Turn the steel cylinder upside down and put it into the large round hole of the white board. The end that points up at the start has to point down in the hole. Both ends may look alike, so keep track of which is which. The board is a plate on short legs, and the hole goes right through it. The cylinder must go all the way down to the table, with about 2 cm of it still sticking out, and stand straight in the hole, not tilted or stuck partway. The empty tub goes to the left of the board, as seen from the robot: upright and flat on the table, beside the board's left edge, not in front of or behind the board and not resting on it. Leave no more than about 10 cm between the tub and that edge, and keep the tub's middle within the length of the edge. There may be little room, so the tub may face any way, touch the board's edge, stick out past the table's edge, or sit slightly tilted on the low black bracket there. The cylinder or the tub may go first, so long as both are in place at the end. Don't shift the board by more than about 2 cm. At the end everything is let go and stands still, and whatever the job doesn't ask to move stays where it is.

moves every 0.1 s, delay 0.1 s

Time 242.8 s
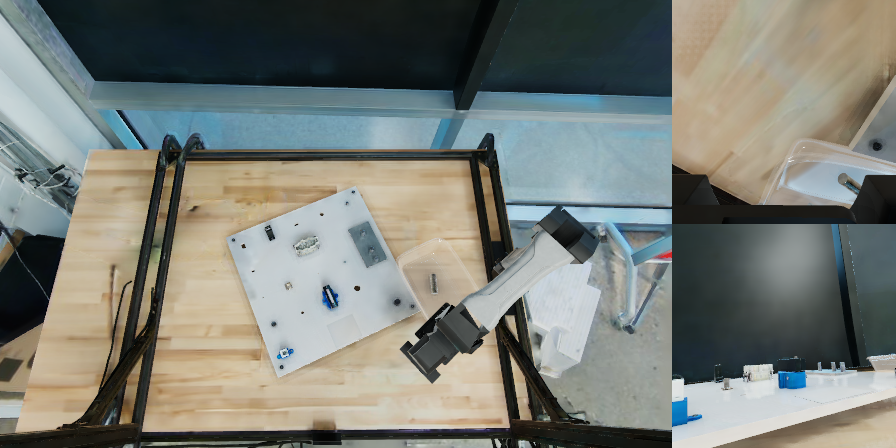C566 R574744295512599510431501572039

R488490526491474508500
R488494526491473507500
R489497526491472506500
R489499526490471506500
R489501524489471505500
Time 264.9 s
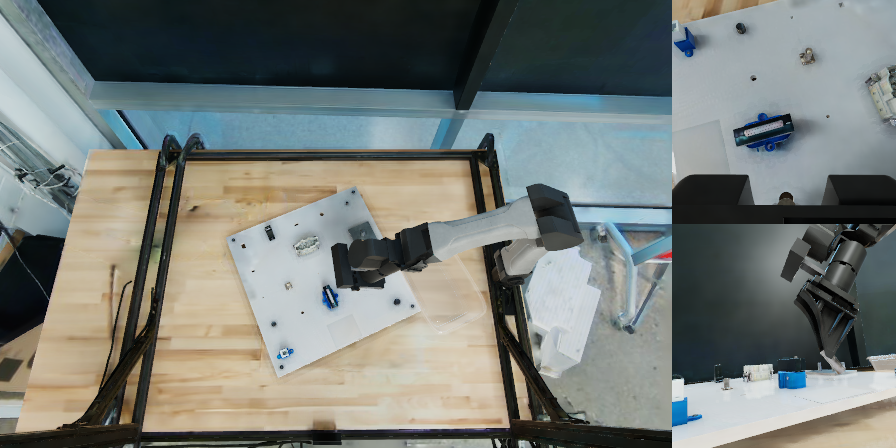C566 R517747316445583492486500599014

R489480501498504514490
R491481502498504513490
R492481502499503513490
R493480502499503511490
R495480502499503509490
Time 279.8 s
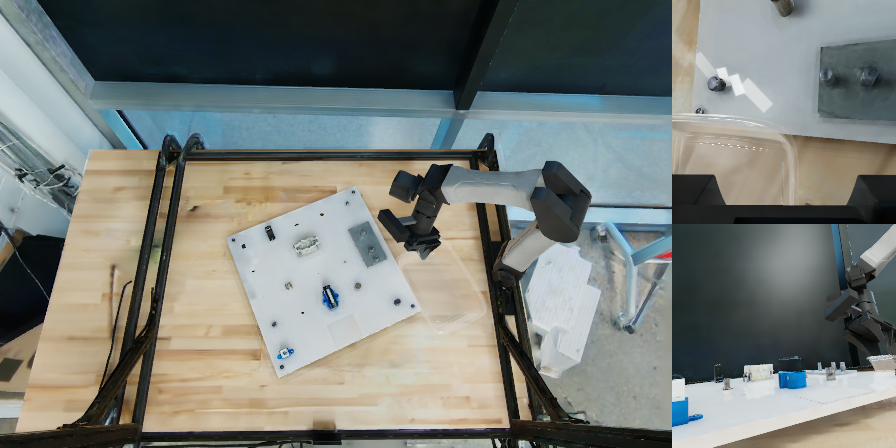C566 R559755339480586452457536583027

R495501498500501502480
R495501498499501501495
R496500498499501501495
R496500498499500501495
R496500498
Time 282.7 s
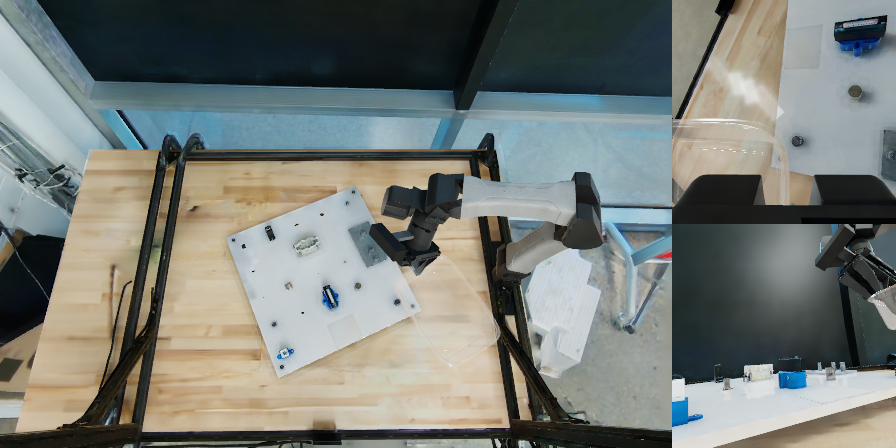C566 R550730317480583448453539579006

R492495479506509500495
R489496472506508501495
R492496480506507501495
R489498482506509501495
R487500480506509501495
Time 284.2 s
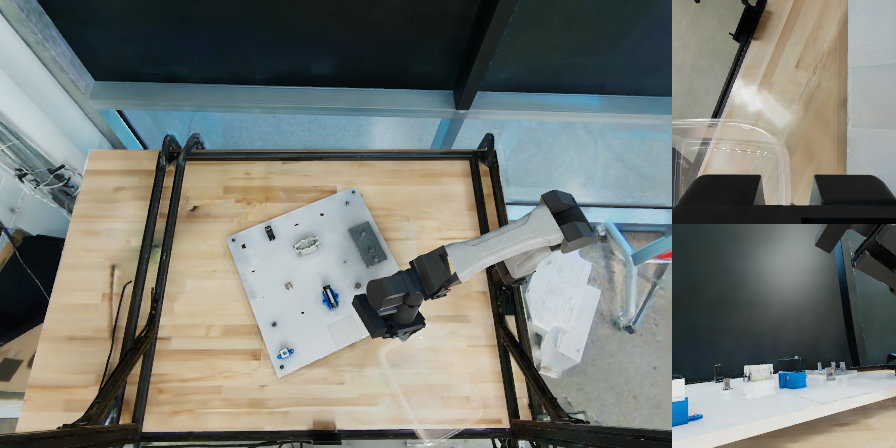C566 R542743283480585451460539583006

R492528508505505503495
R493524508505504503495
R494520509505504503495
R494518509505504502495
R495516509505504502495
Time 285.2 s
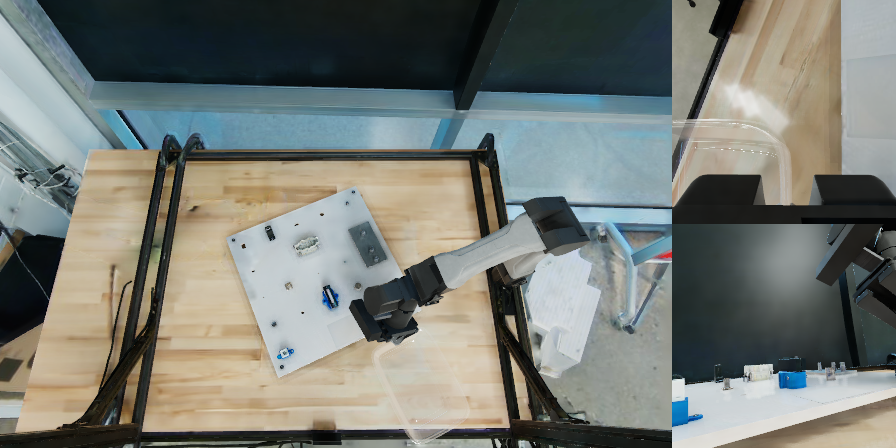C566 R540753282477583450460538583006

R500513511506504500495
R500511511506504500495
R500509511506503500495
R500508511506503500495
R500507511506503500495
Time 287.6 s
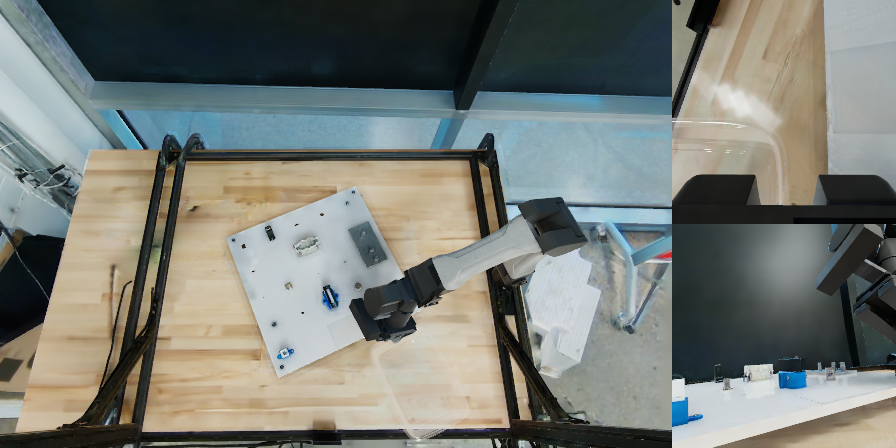C566 R541758285476587456463533587020

R494493494496499502500
R487490490494499505500
R487490489494499505500
R487490489495499505500
R488490491495499505500
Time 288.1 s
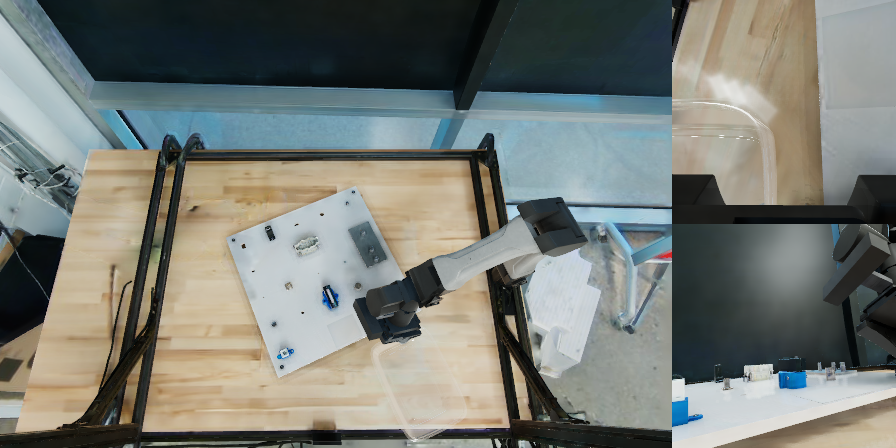C566 R543759287479589459465532588034

R494477501496499504500
R503466512498500502500
R511455522
R518448527
R518464520
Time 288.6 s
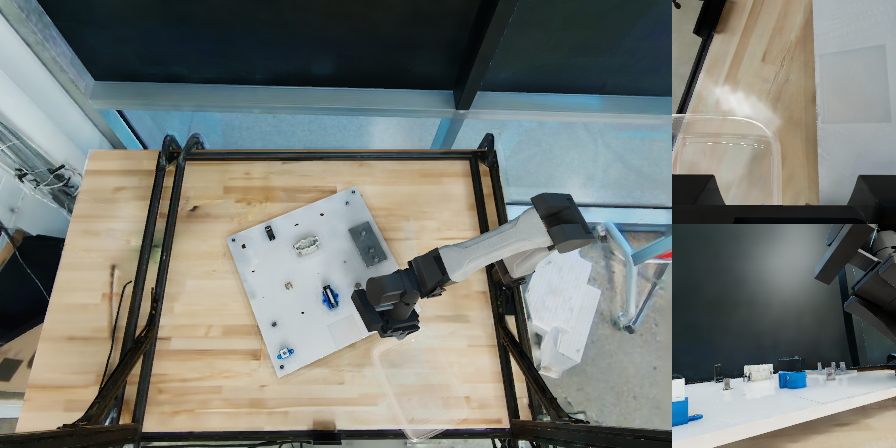C566 R540749289473585455463534586034

R519484513502498496500
R519501507502498493500
R517505506502499493500
R514504505502499495500
R511503505502499496500
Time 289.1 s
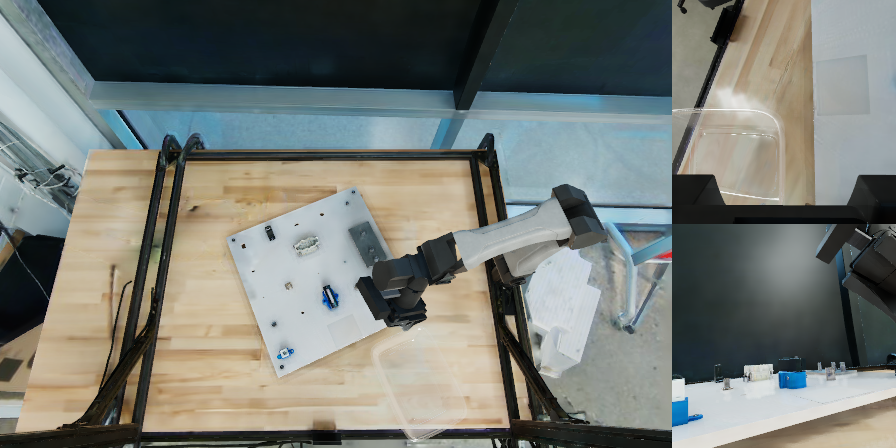C566 R542741292473585454462534586034

R509503504501500497500
R506502503
R504501502
R503501501
hold
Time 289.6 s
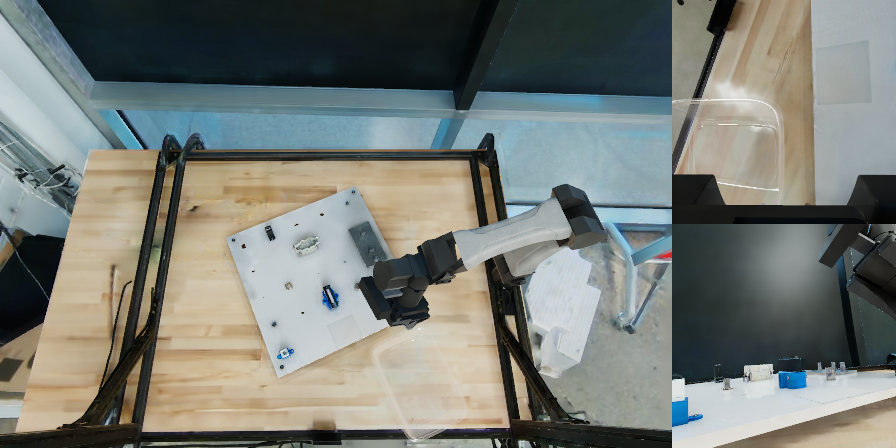C566 R545742293476586455463535586034

hold
hold
hold
hold
hold
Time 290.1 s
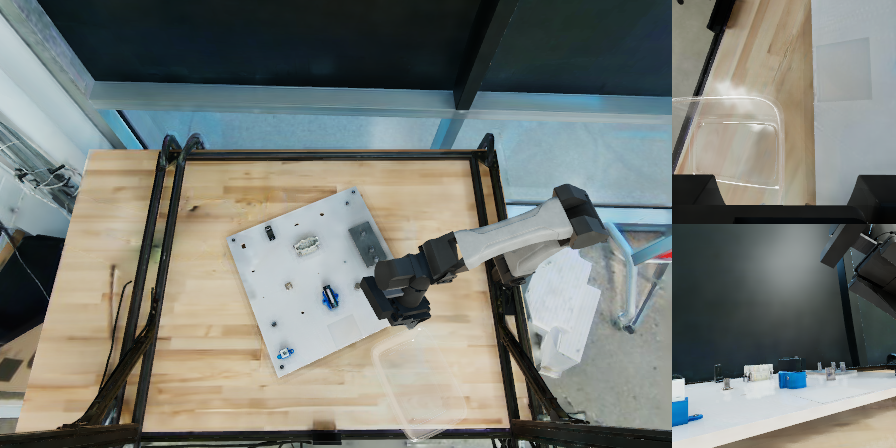C566 R545742293476586455463535586034

hold
hold
hold
hold
hold
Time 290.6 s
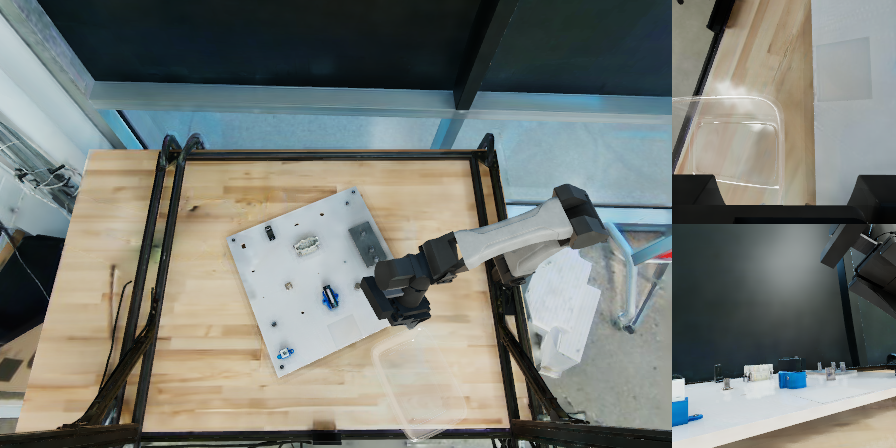C566 R545742293476586455463535586034

hold
hold
hold
hold
hold
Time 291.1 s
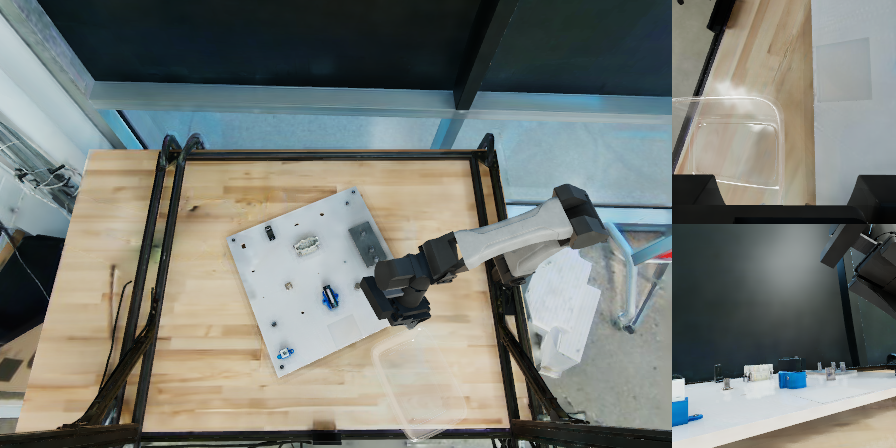C566 R545742293476586455462534586034

done
